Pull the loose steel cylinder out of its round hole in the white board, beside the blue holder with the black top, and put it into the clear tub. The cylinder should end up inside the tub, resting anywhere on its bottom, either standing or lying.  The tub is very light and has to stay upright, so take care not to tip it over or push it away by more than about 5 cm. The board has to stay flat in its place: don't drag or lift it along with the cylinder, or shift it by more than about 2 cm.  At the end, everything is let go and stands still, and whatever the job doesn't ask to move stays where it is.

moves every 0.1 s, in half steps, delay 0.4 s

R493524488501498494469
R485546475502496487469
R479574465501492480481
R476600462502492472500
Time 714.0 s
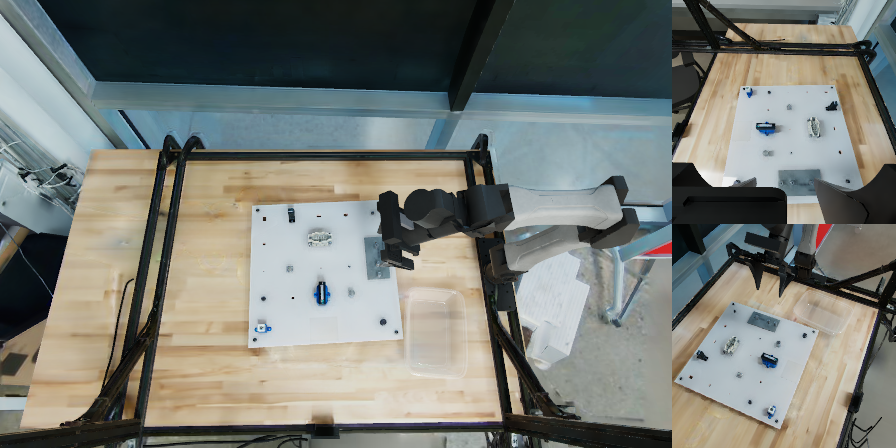C568 R528708319429570499499500600072

R481604471503496470500
R489610472503496470500
R493614474503498470500
R497612479503498470500
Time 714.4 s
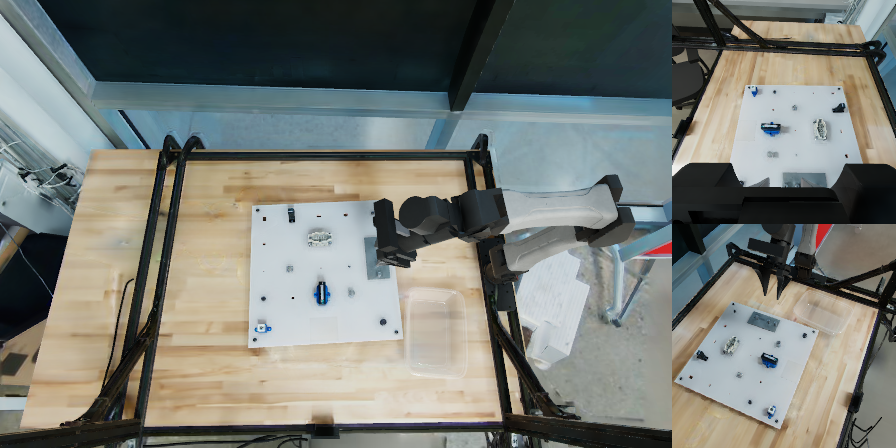C568 R526711315430572496494500600041

R498612481503498470500
R502602487504498473500
R503594488503498475500
R507586490504498478500
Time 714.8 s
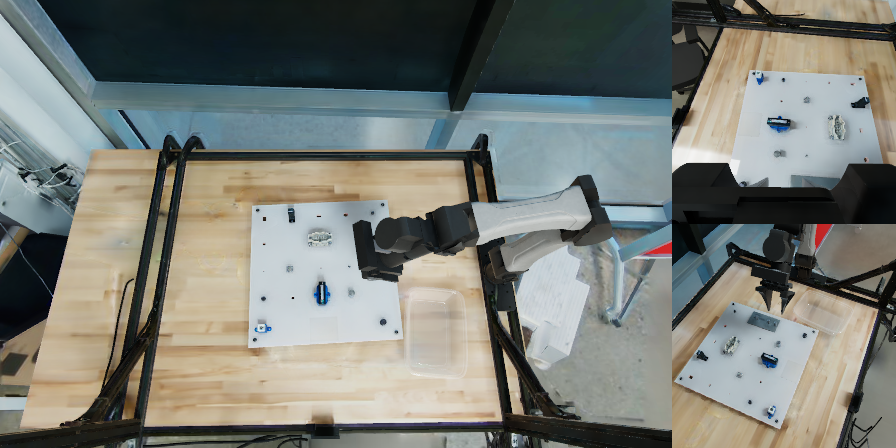C568 R522722310438578493490500599042

R509578491503498479500
R512572495502498481500
R513566495502498481500
R515566496502498481500
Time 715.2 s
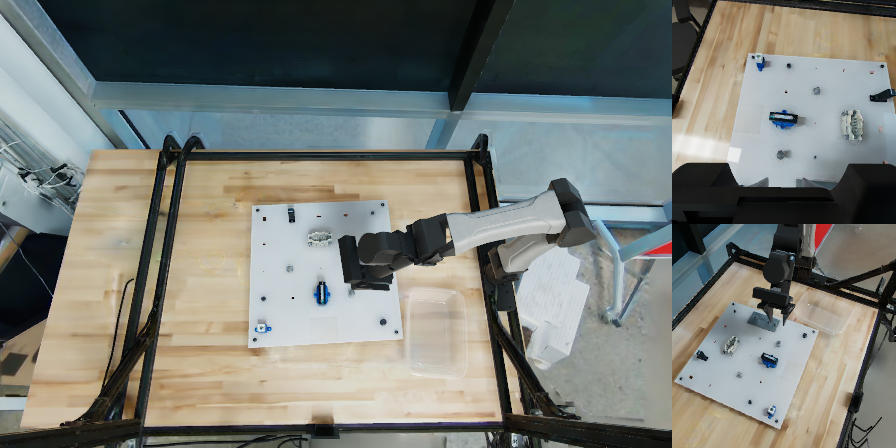C568 R520731308445583493488500599042

R515566496502498481500
R516564494502498481500
R516562494502496481500
R518556495503496484500
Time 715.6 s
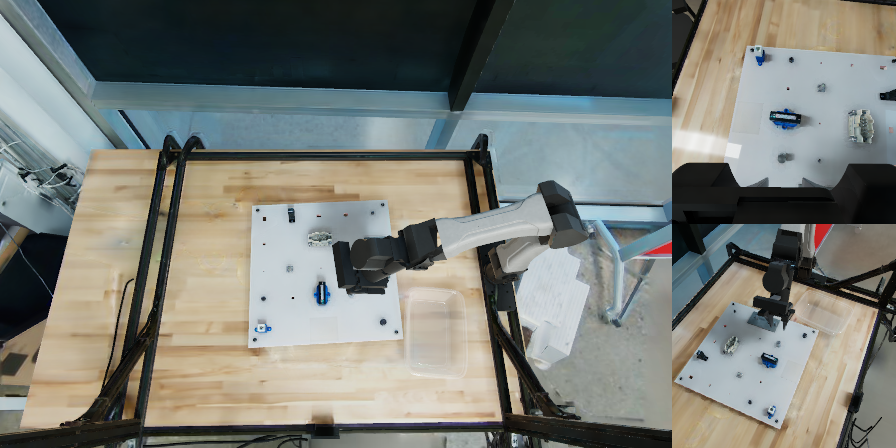C568 R518736307448585493487500599042

R517548497503498486500
R517542497502498487500
R519542498502498487500
R520542496503498486500
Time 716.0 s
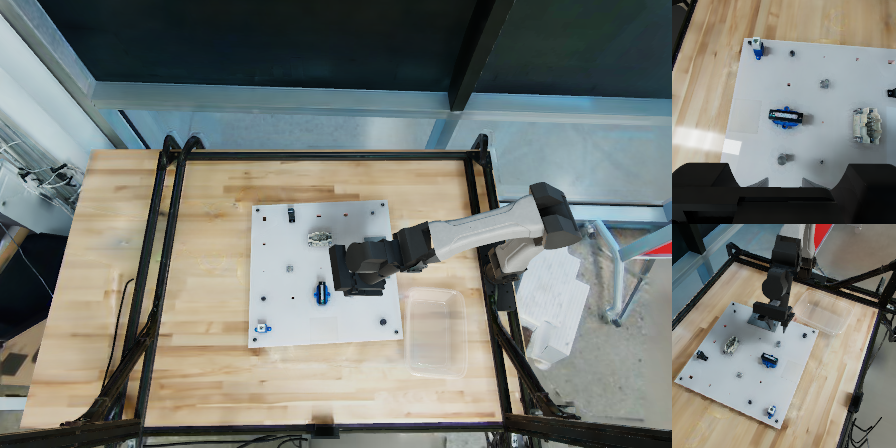C568 R518740307451587493487500599042

R520544496503498486500
R521540499502498487500
R518530500503498490500
R508512502
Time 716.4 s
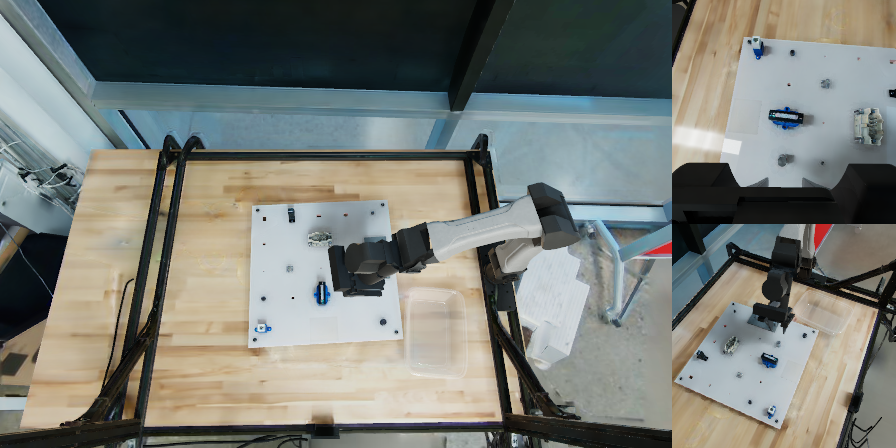C568 R518740307451587493487500599042

hold
hold
hold
R488512497
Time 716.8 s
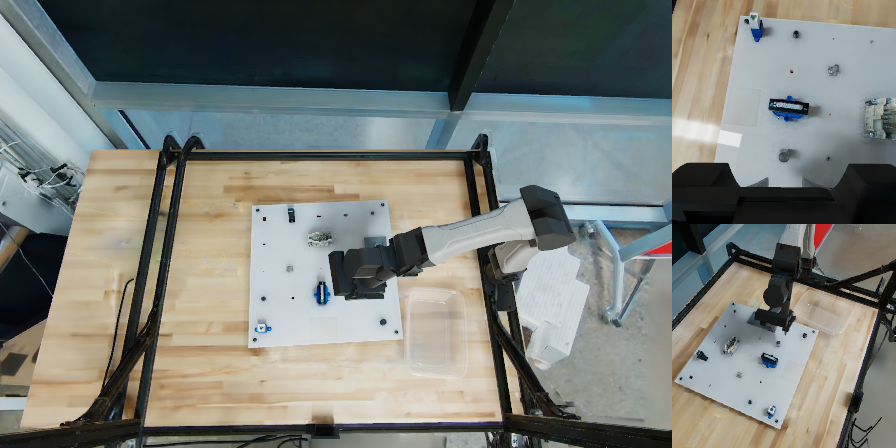C568 R520745306456589494487500599042

R478526494
R478526494
R476522495
R474514494499500506500
R471514495499502506500
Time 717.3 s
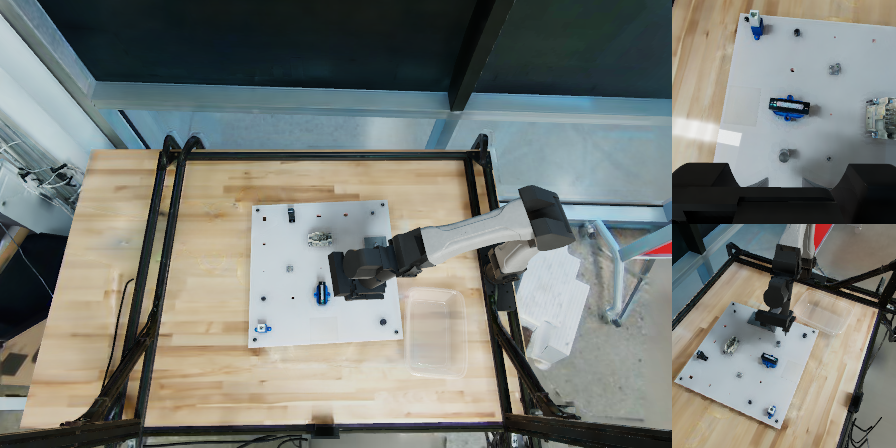C568 R520746306457590494486500599042

R476514495
R479508497
R479504497497502505500
R479504498497502505500
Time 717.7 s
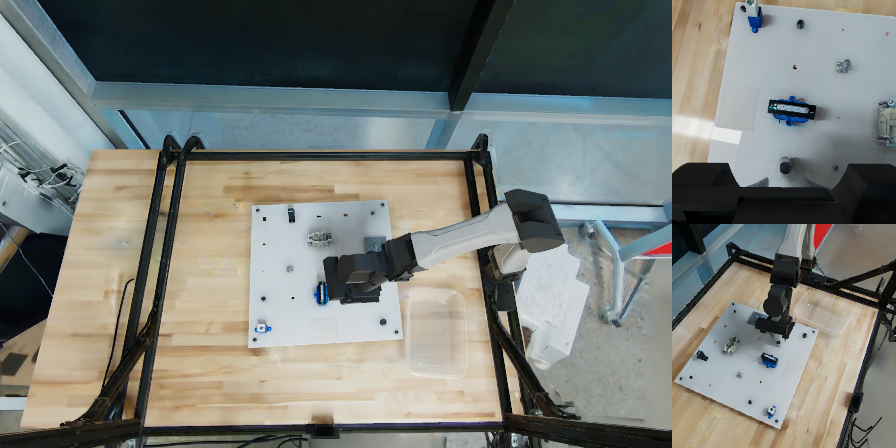C568 R518751305458590494486500599042

R479508498
R479508498
R482502500
R485496499499502506500
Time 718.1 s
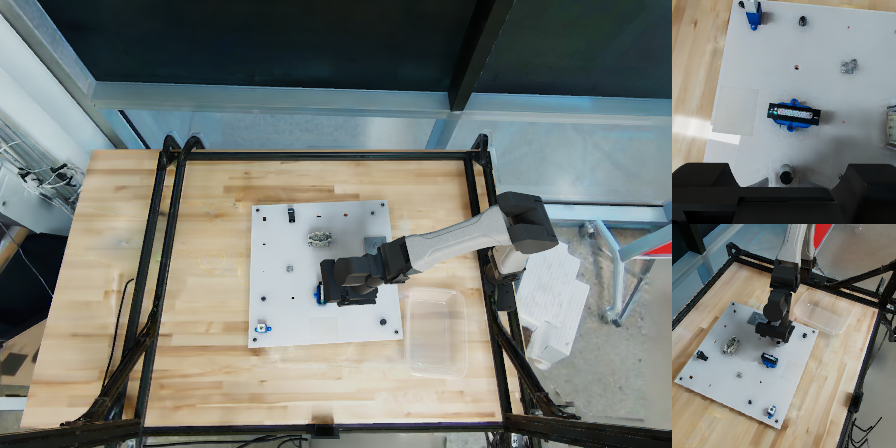C568 R517754305458591494485500599042

R485492499499502506500
R487492500
R488494501
R491494500
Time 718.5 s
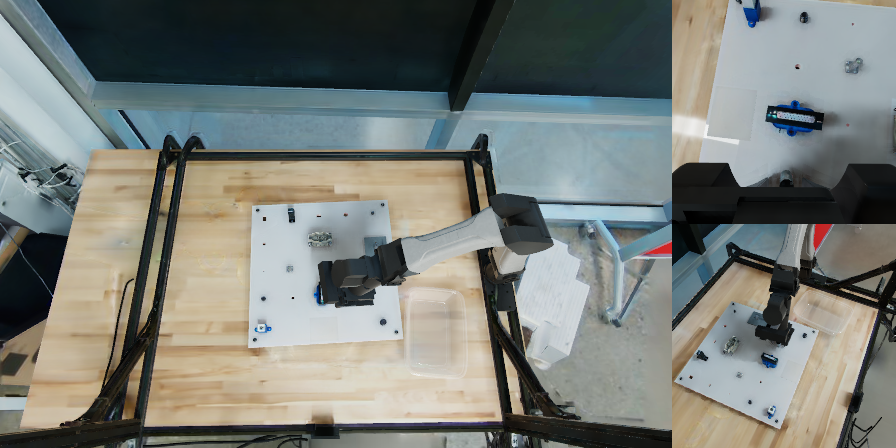C568 R516756305458591494485500599042

R491494500
R493494501
R496496500
R496496500
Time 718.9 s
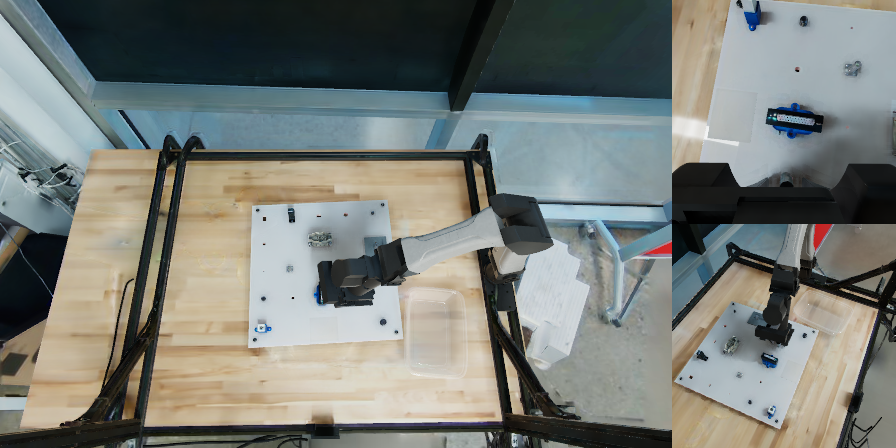C568 R515756305457590494485500599042

R496496500
R497496501
R497496501
R497496501
R498496499
R498496499
R498496499
R497496501
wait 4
R500500500500500500460
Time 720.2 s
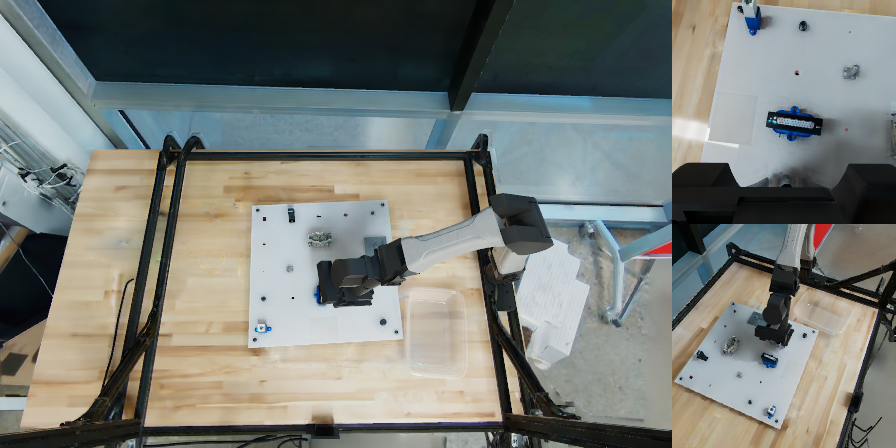C568 R514756305456590493486500599042

R500500500500500500460
R500500500500500500471
R501500498500500500487
R501500498500500500487
R500500500500500500487
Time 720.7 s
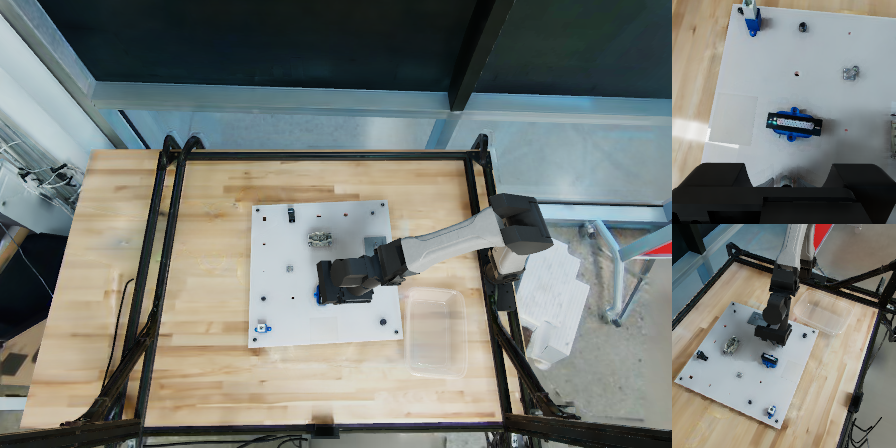C568 R514755305456590494486500599021

R502492501
R502484501
R500472500
R502462501
R503450499
R502442501
R502430501
R502418501
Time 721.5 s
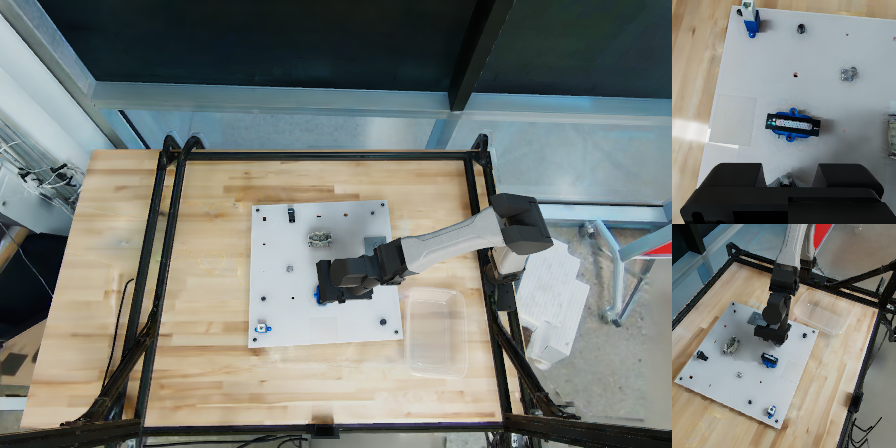C568 R514754305456590494486500599013

R503410499
R504406500
R513430502
R522458504
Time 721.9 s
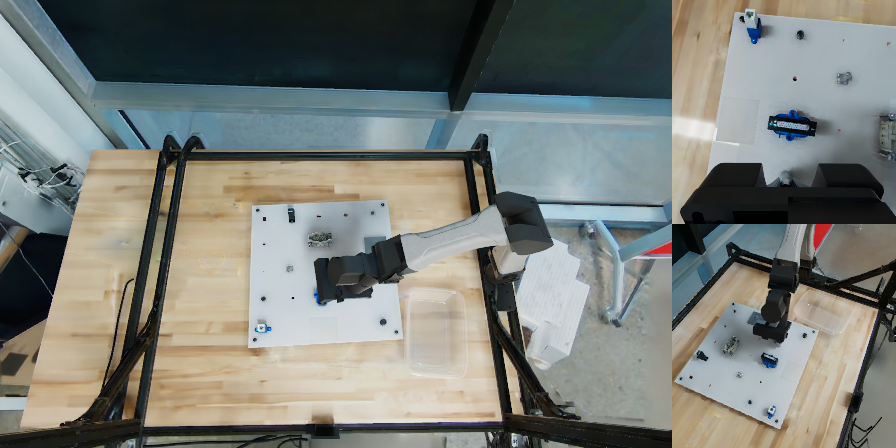C568 R514750305458591494486500599013

R526482506501500494490
R524488505501500494490
R516486503
R506484501
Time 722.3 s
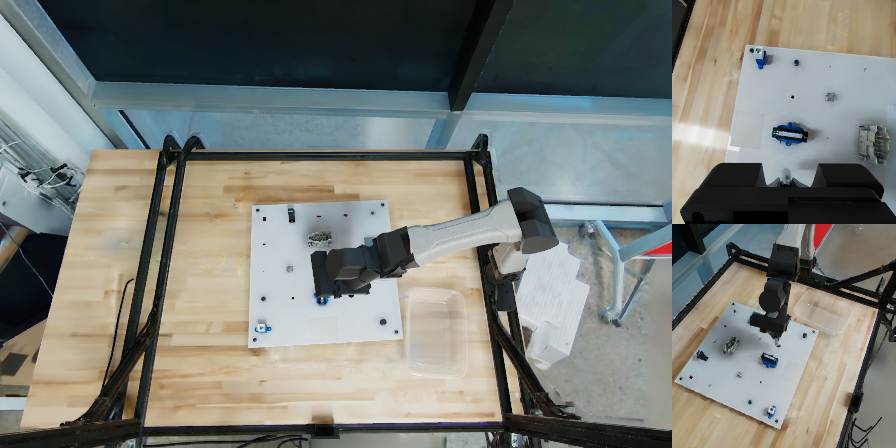C568 R511739304454588493486500599013

R498488499
R496496498
R496502498
R496502500
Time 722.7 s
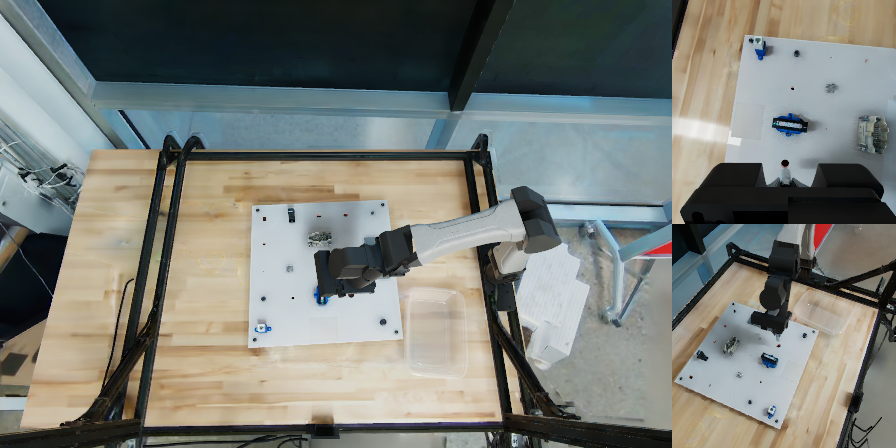C568 R514738305457590494486500599013

R496502500
R496502500
R496502498
R496502498
R496502500
R496502500
R496502500
R496502498
R496502498
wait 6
R523492489500492500490
R549480477500484500490
R548480479500484500490
R574478472500478500490
R590484470500474496490
R607492468502472492490
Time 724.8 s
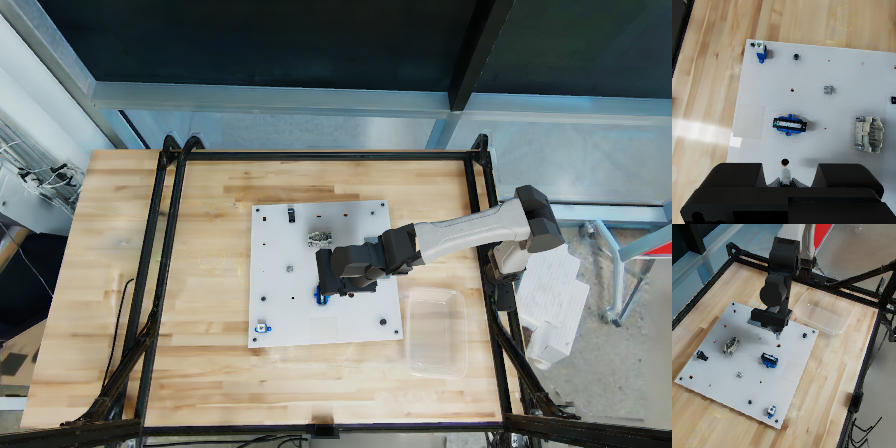C568 R514736304456590494486500599013

R613496464503470490490
R618500464503468490490
R620504469502470487490
R621510470502470487490
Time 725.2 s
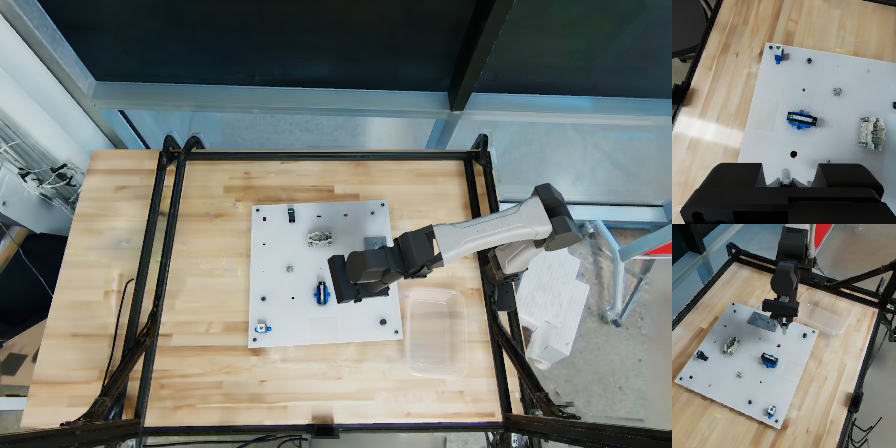C568 R520731300453588490477499597013

R620514472504470487490
R620518472504470487490
R620524474504470487490
R620532478504472487490
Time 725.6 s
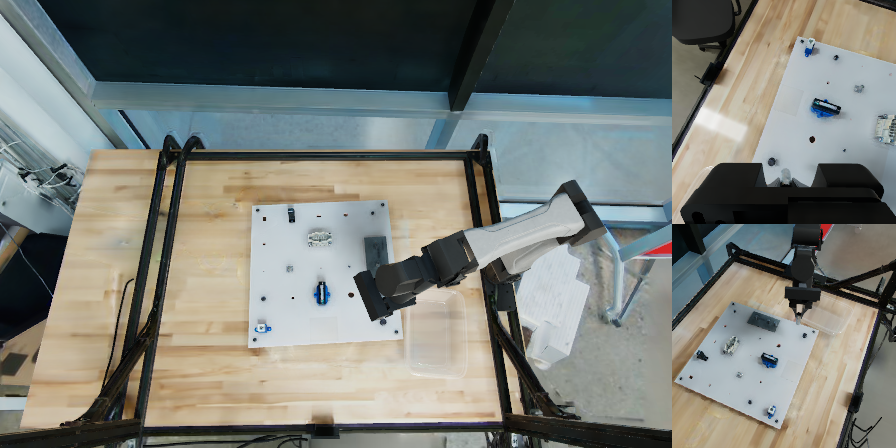C568 R533728293453587483464499593013

R616538481506474487490
R602560487506474487490
R585578495506478487490
R569588500507482490490
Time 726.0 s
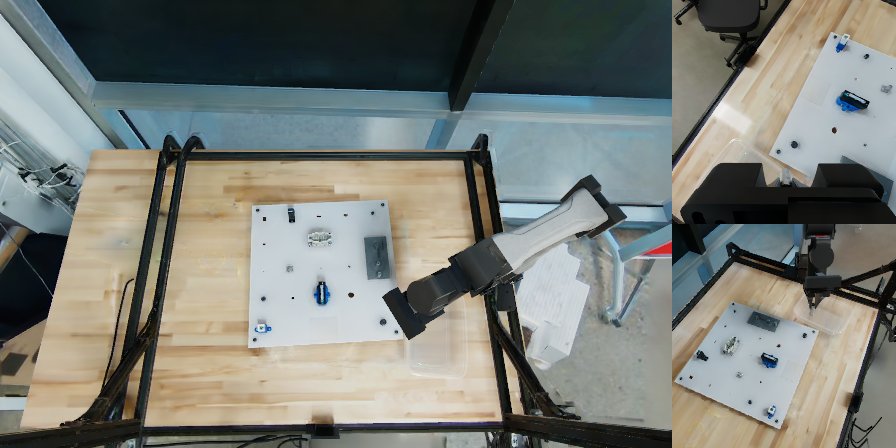C568 R547727286456587476450499587013

R544584497503486495490
R522570495498492499490
R508558497496496503490
R504550495496498505490
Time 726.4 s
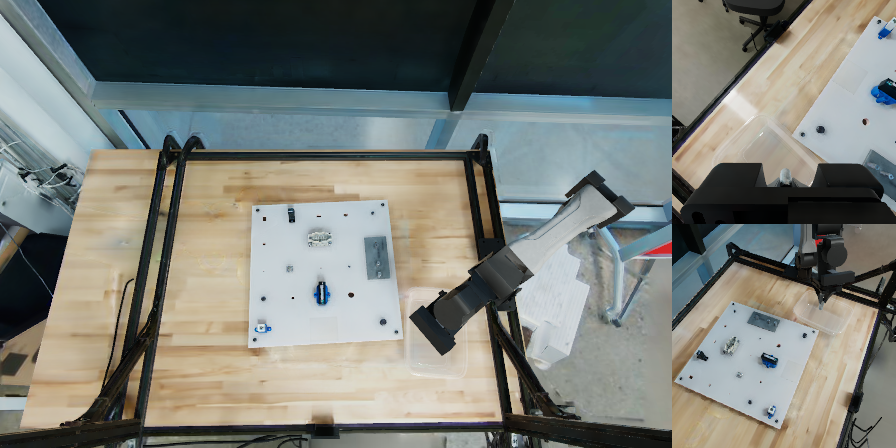C568 R561735282464589472438500579013

R506538496
R510536498
R509534500
R512538503
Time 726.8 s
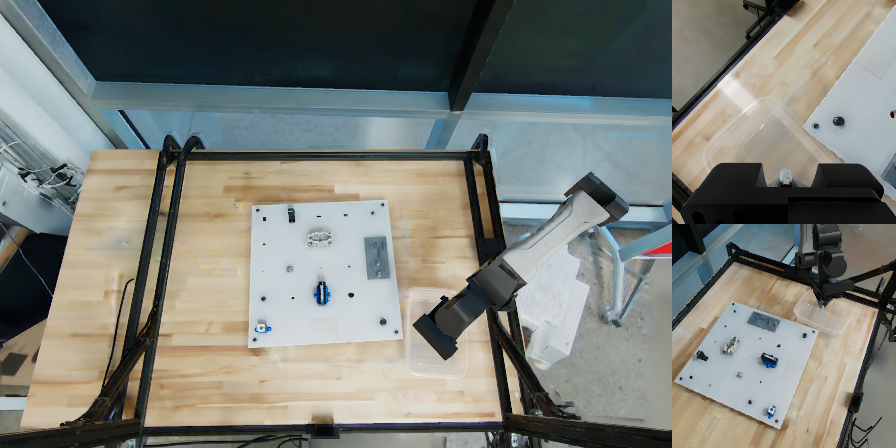C568 R564745282467590472436500576013

R514540507
R514542507
R516542508503498495490
R516542508504498493490
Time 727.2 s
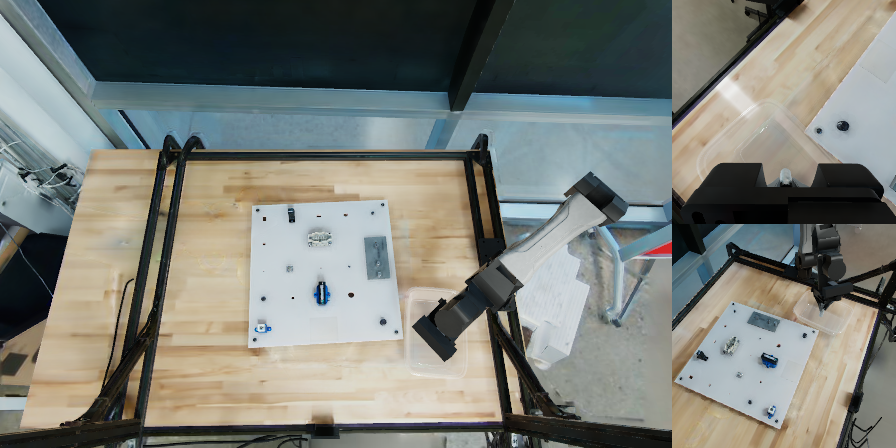C568 R563748281464589470435500576013

R518536509504498493490
R518530509504498493490
R518526509503498495490
R520526510504498493490
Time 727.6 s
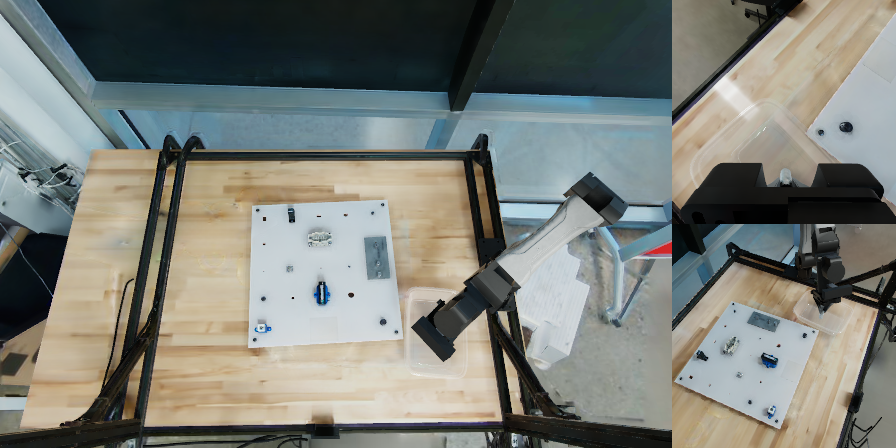C568 R563751281464588470435499576013

R522526511504498493490
R522526511504498493490
R520522510504498493490
R513512504
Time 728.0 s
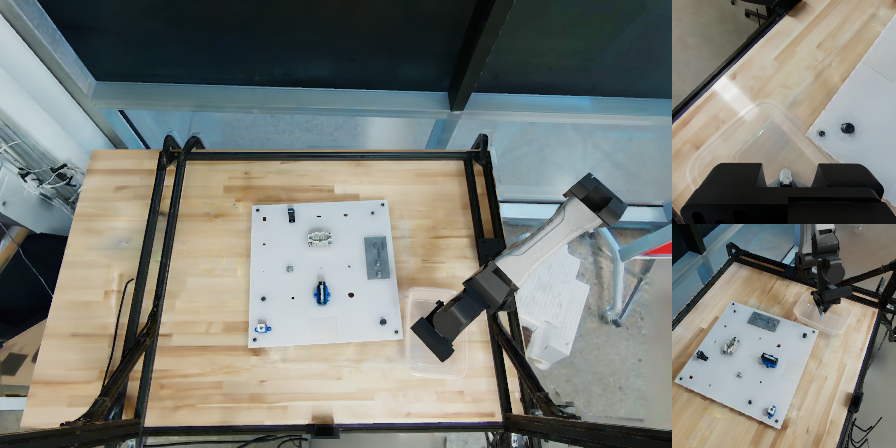C568 R563751281463588469435499576013

R504504500
R503502499
hold
hold
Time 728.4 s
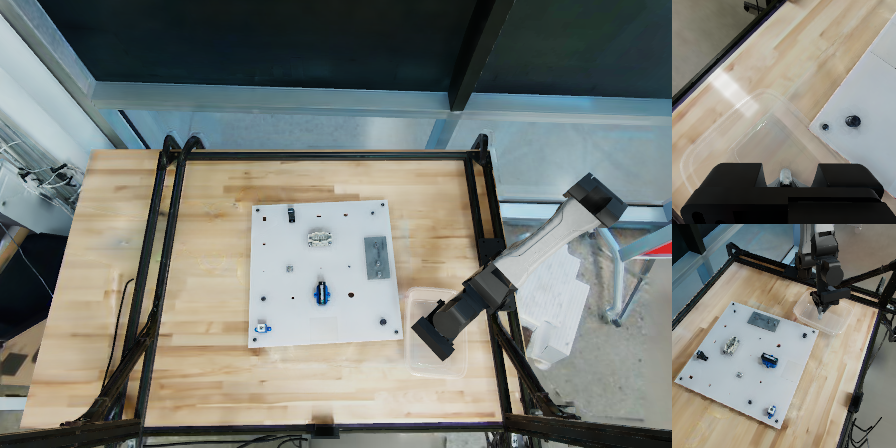C568 R565754282465589471435500576013

hold
R502502501502500501535
R502502501502500501535
R501500503502500501531
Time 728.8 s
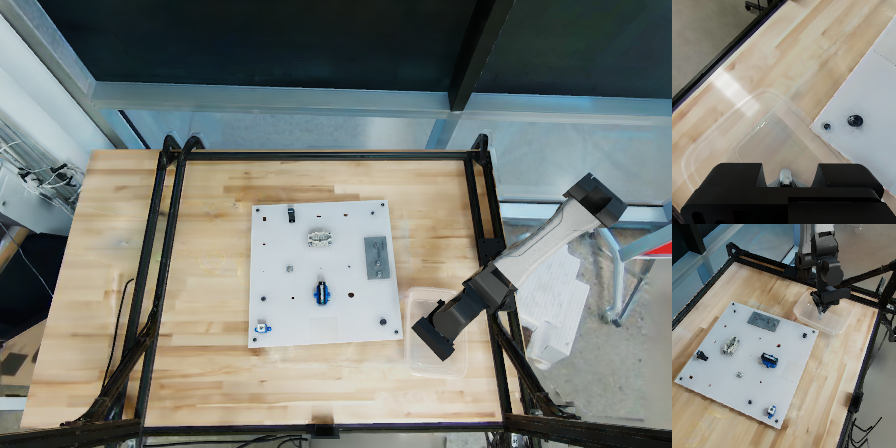C568 R565754282466589470435501576013

R498500504502502501510
R498500504
R498500504
R498500504
R503476508
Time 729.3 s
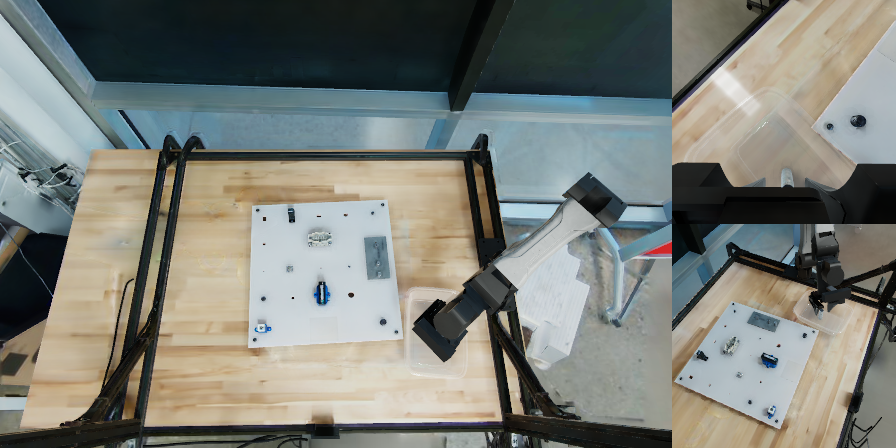C568 R566754282467589470434501575049

R508452511
R510412512
R506374510
R500360504
R506372510
R518422518505502494500
R524464523507502490500
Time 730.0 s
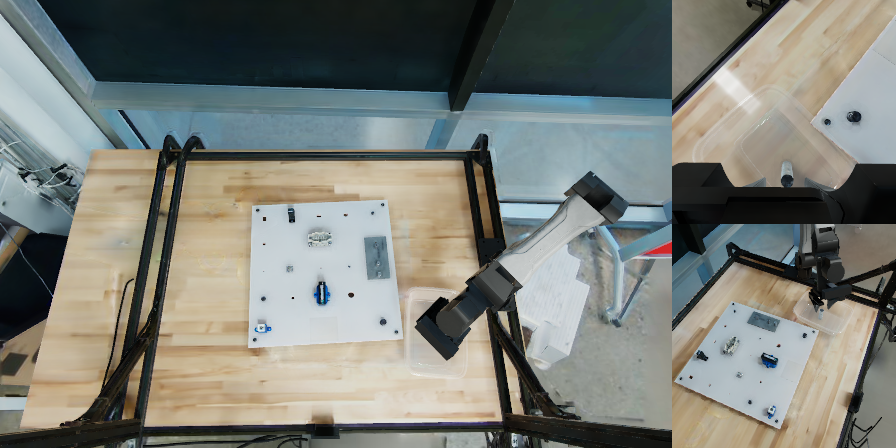C568 R566749282467590470434501575048

R525490526509502491500
R519490520506502492500
R512486512
R508484511
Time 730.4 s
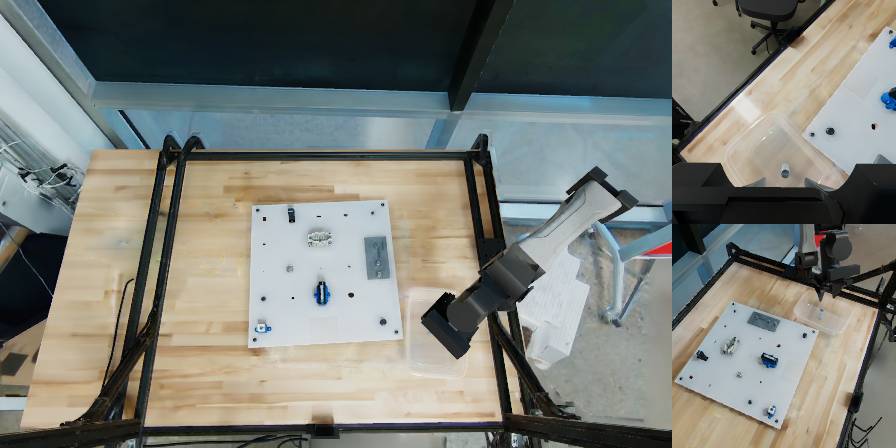C568 R564731280463587467434500575048

R505484504
R499486502
R498490499
R498494499
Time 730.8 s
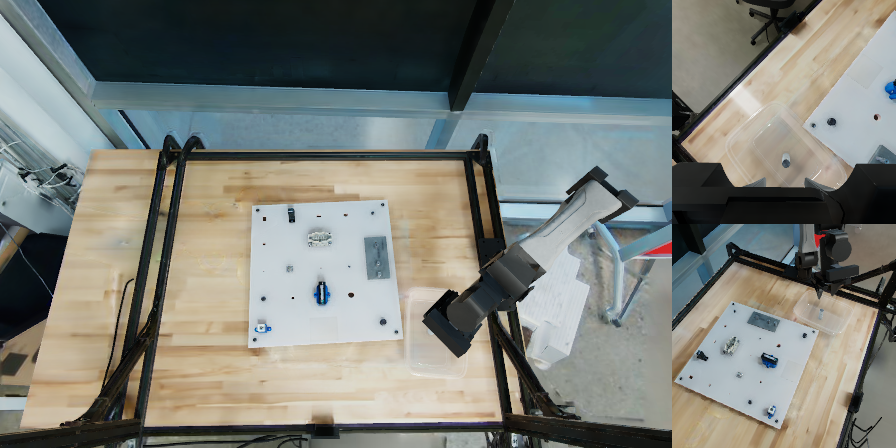C568 R566732282467590470434501575048

R498496499
hold
hold
hold
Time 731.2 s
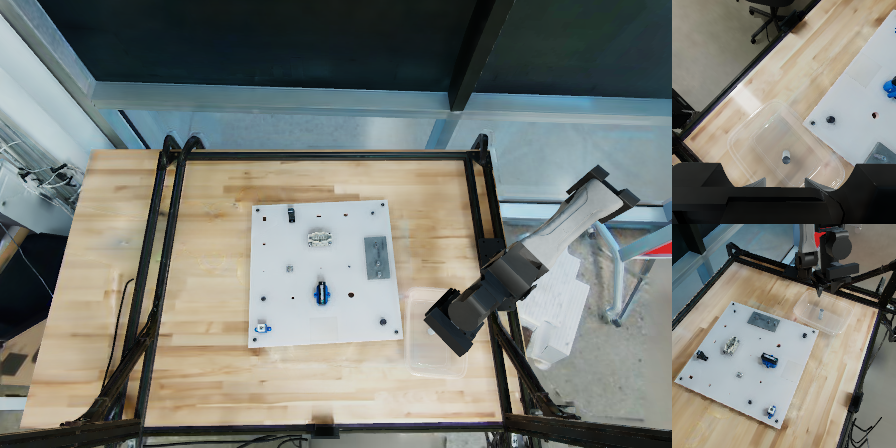C568 R567730283468590471434501575048

hold
hold
hold
hold
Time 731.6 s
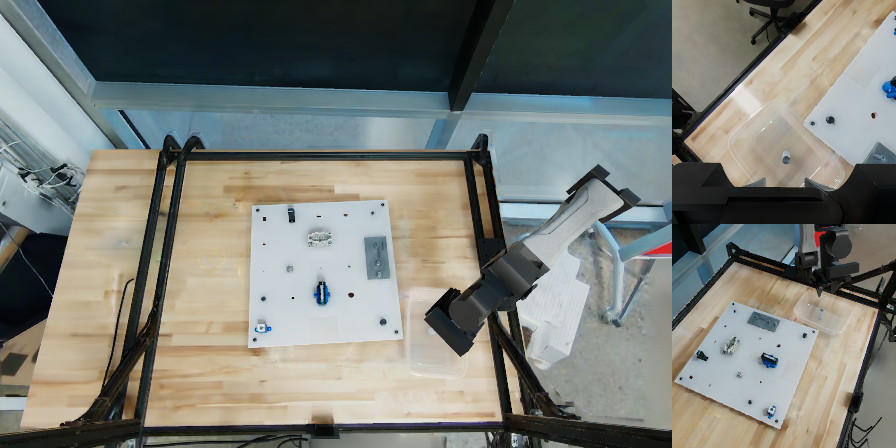C568 R567730283467590470434501575048

hold
hold
hold
hold
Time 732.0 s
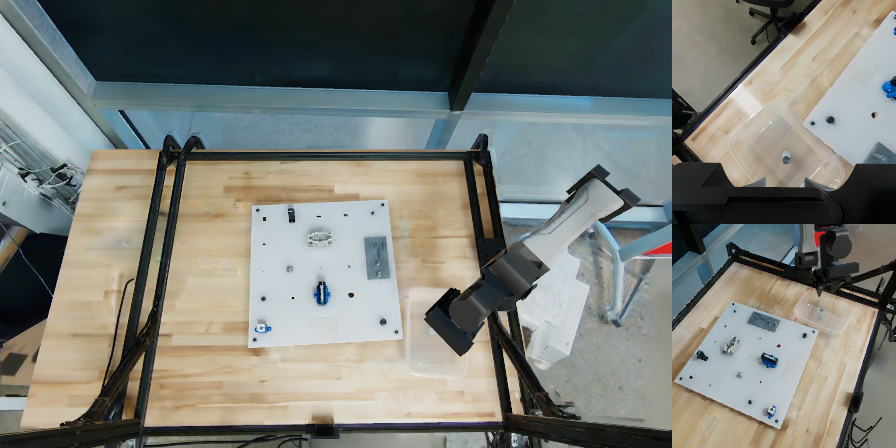C568 R567730283467590470434501575048

hold
hold
hold
hold
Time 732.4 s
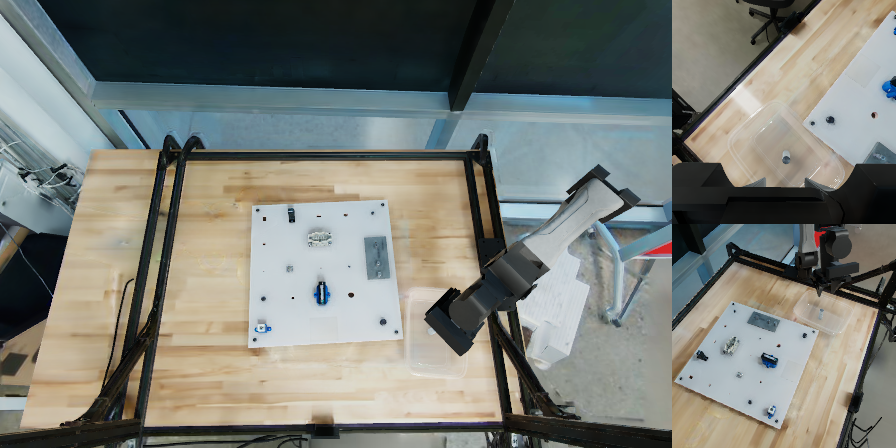C568 R567730283467590470434501575048

done
